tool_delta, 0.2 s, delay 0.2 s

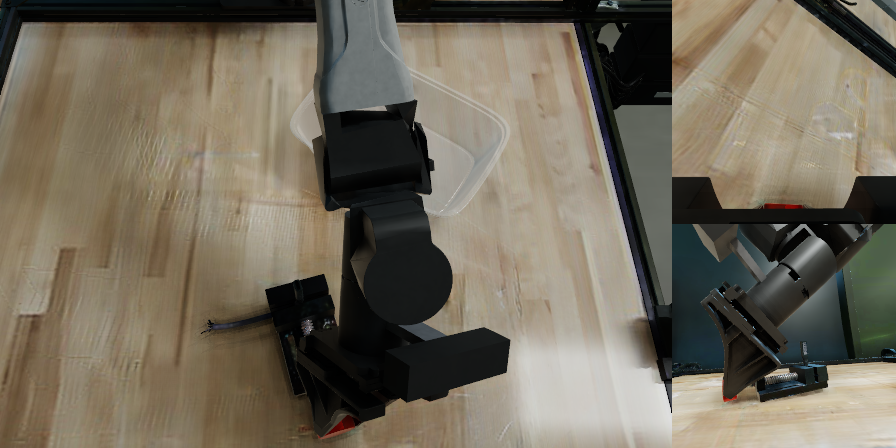R 4 558 91, -5 64 -77, -85 -43 -31, 31. Camera 584, 0 89 45, 100 0 0

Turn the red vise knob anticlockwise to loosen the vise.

R498493495538498534487
